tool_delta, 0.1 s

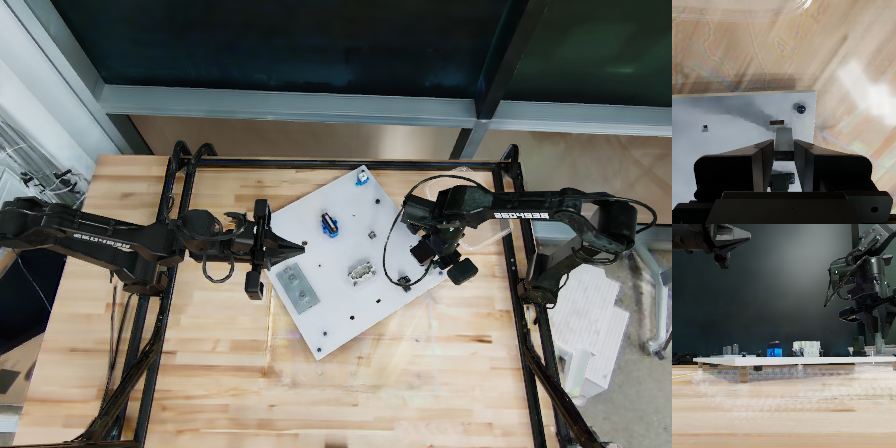R 239 971 355, -4 99 -16, 52 -12 -84, 16. Camera 1050, 0 90 43, 100 -1 0

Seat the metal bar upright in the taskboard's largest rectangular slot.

R500499506500501500484
